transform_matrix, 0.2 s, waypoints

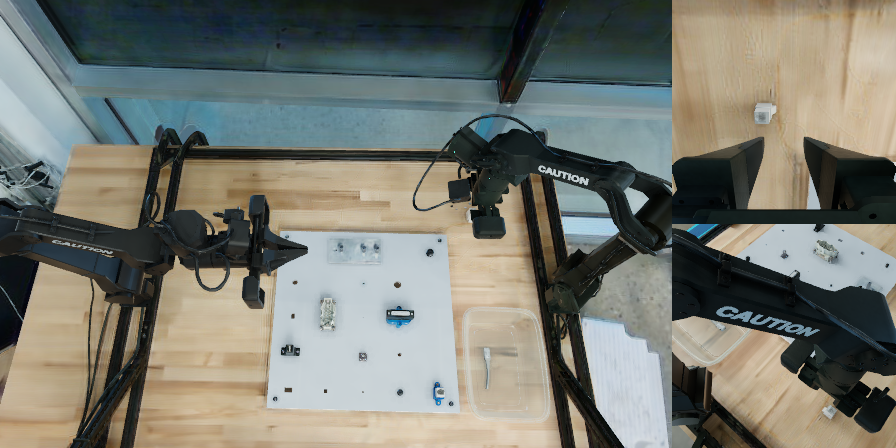R 176 -183 82, -1 0 -100, -1 100 0, 36. Camera 481 294 1052, 1 -41 -91, -100 -2 0
matrix: -1.000 -0.009 -0.015 0.176 -0.010 1.000 0.004 -0.183 0.015 0.004 -1.000 0.082; gripper: 0.036

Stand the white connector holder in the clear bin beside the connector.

matrix: -1.000 -0.009 -0.012 0.176 -0.009 1.000 -0.001 -0.189 0.012 -0.001 -1.000 0.080
